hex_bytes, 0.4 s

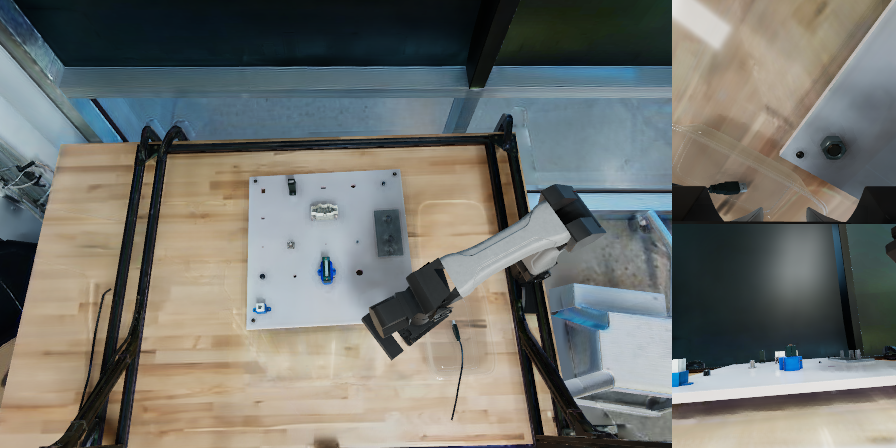R 175 980 221, -1 100 0, -59 -1 81, 37. Camera 1083, -1 92 39, 100 1 0

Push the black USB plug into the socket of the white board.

76468C7FF810810488819
